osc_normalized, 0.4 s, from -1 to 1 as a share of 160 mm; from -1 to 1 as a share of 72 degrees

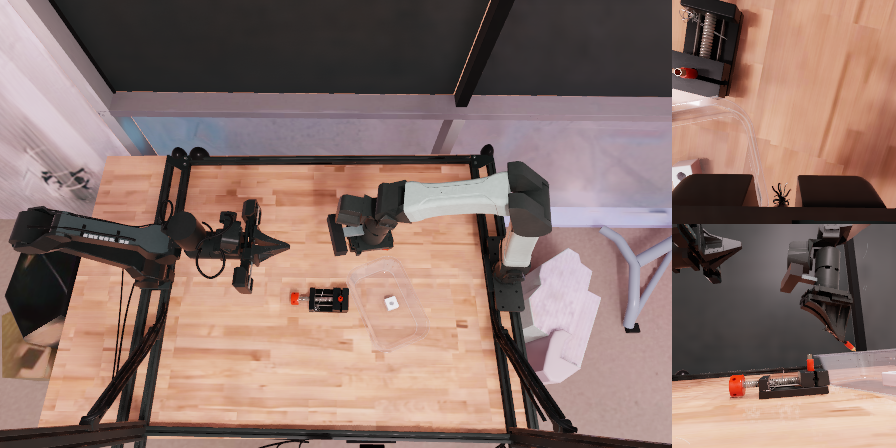R 330 -45 97, 17 5 -98, 21 -98 -1, 3. Camera 443 323 1084, 0 -40 -92, -100 -1 1

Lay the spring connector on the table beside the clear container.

[0.129, -0.199, -0.161, -0.047, 0.185, -0.013, 1.00]
